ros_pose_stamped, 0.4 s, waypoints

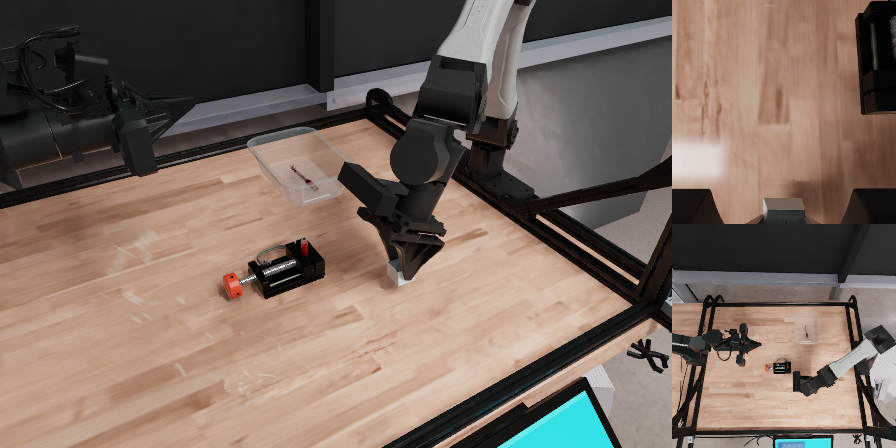R 311 167 43, 42 0 -91, -3 -100 -1, 27. Camera 694 614 541, -41 -69 -59, -86 50 1
pose: {position: {x: 0.3108, y: 0.1667, z: 0.0435}, orientation: {x: -0.976, y: 0.015, z: -0.218, w: 0.004}}
gripper: {position: 0.0270}

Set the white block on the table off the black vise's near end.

pose: {position: {x: 0.3182, y: 0.0698, z: 0.0440}, orientation: {x: -0.977, y: -0.003, z: -0.215, w: -0.003}}
gripper: {position: 0.0000}
